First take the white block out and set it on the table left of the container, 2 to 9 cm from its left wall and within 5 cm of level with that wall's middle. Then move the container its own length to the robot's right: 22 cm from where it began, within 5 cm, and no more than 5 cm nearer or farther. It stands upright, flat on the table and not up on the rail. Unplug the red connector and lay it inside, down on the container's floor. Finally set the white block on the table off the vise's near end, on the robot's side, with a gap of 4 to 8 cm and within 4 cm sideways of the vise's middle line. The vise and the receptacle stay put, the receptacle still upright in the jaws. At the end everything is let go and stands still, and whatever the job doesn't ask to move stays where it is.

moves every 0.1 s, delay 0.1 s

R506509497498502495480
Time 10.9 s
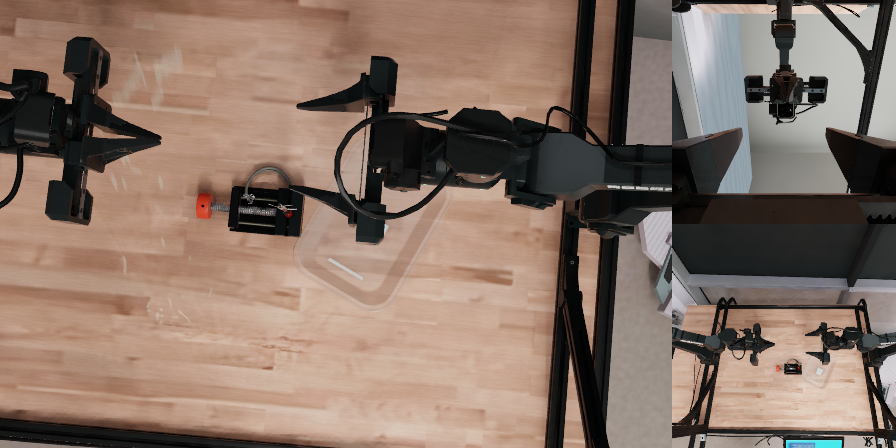C586 R487697283400504509491497400080

R512518494496505490480
R517528491495507486488
R520530490495508485500
R514522494496505489500
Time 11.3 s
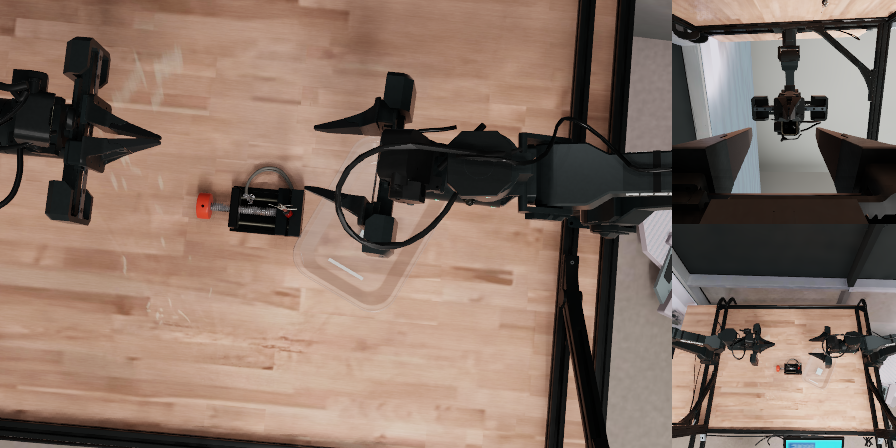C586 R493705281403518515483494402061

R514521494496505489500
R518526492495507486500
R515521493496506489500
R514521494496506490500
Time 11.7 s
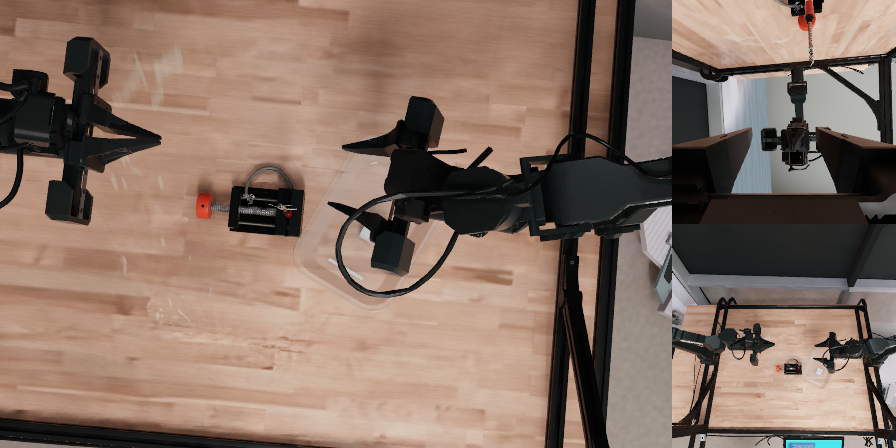C586 R500714277409536522473492404061

R516526492496506488500
R514522493496505489500
R512524495496506489500
R513529493496506487500
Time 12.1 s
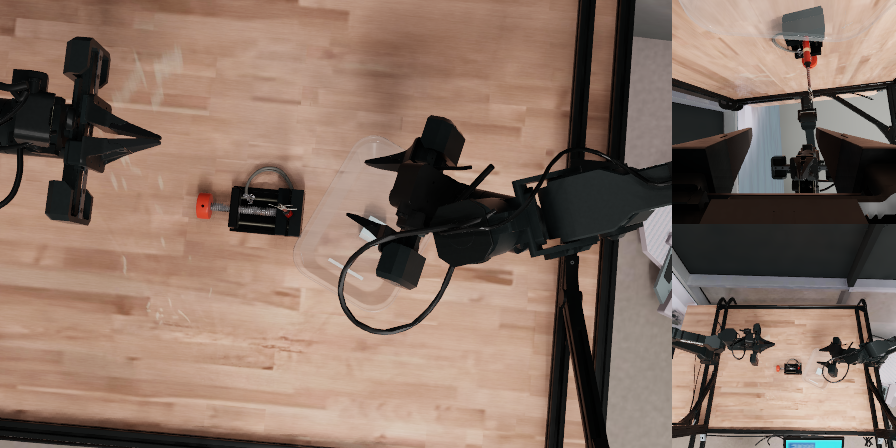C586 R506723275417550526465491407061

R513527494496506488500
R511527495497505489500
R511529494496505489500
R510529495496505489500
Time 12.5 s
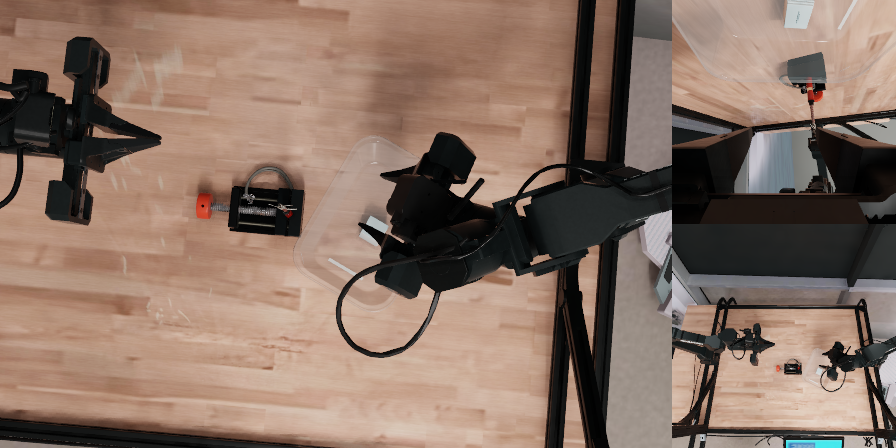C586 R511733272429564530456493410061

R507518497498504493500
R504515498499503495500
R504515498499502496500
R504515498498502495500
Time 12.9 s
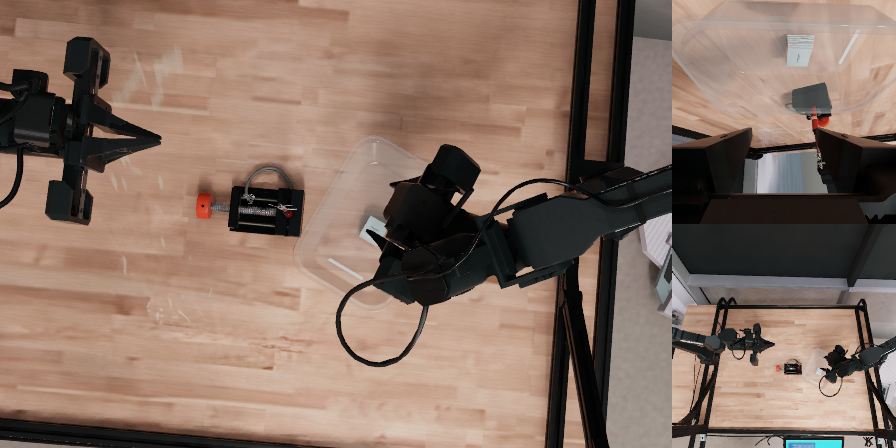C586 R514741271437571531451495413061

R503512498498502496500
R502509498499502497500
R502508499
R502507499499500498500
